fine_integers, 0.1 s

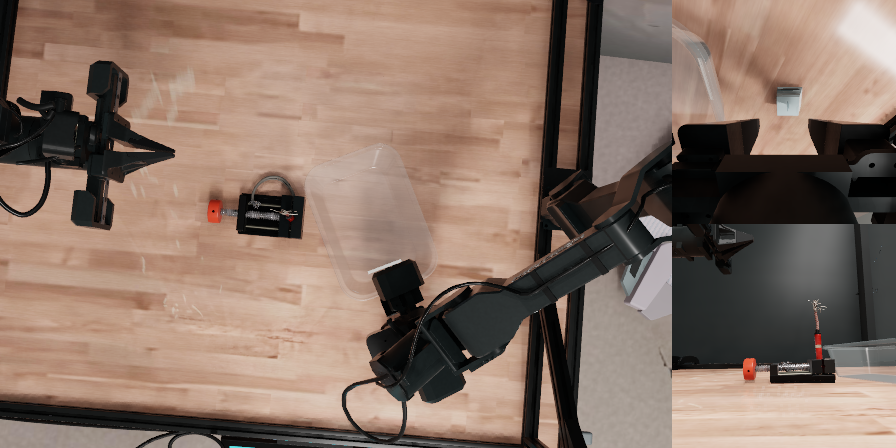R 238 202 61, 27 14 -95, -46 89 0, 50. Camera 335 129 1054, 1 -7 -100, -100 -9 0
23843,20174,6095,-6738,27575,984,5028

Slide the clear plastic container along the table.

23929,18611,9154,-6663,27022,1198,5156
